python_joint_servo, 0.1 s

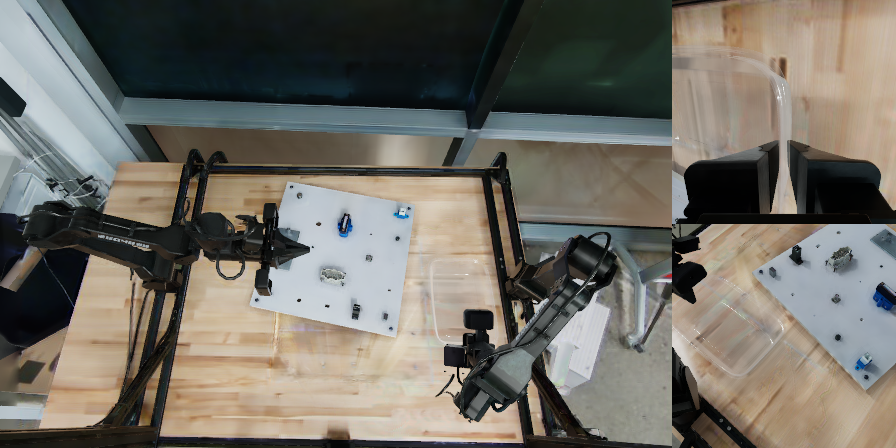R joints 54 100 63 -73 14 56, 162 152 78, 0 -41 -91, -1 91 -41, 5. Camera 473 314 1055, 1 -43 -90, -100 -3 0
arm.servo_j([0.937, 1.745, 1.104, -1.272, 0.246, 0.970])
arm.gripper.move(0.005)

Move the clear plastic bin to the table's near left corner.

arm.servo_j([1.015, 1.845, 1.225, -1.304, 0.215, 1.044])
arm.gripper.move(0.000)
